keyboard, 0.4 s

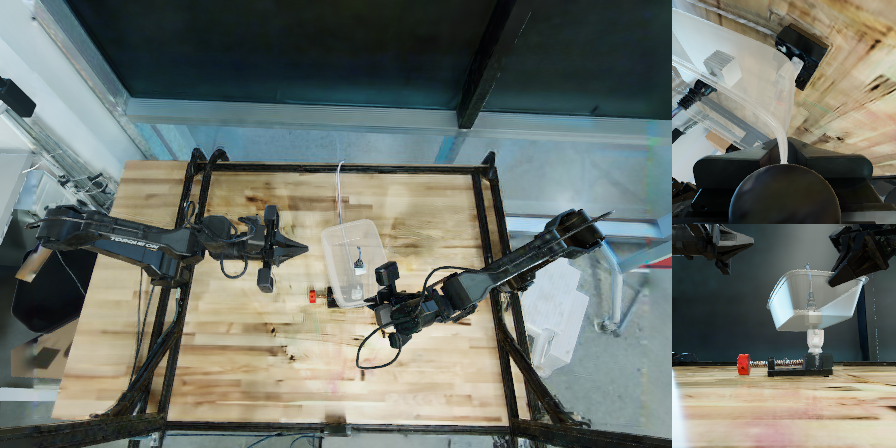R 84 887 195, -72 67 21, 22 50 -84, 5. Camera 1036, 0 91 41, 100 -1 0

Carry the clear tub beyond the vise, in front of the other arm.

> a42 f2 s20 q3 x5
